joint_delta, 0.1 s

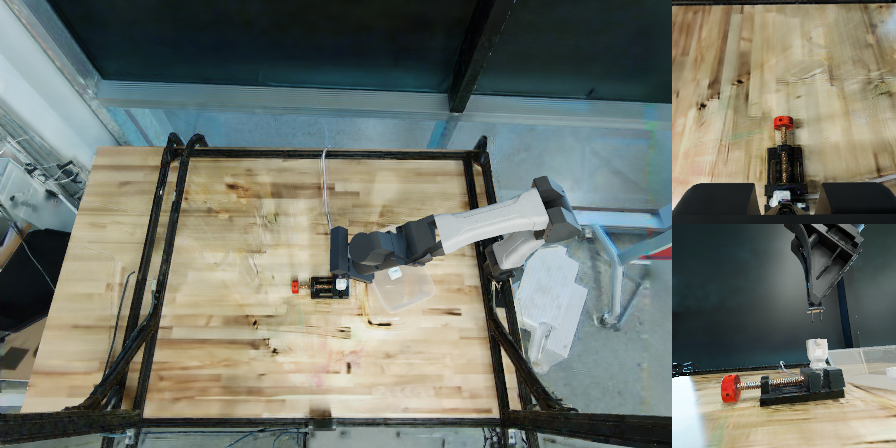R joints 9 92 71 -26 7 7, 409 53 138, 69 -1 -73, -1 -100 0, 10. Camera 449 322 1043, -2 -40 -91, -100 0 2

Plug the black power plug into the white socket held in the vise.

R503504491510501502490
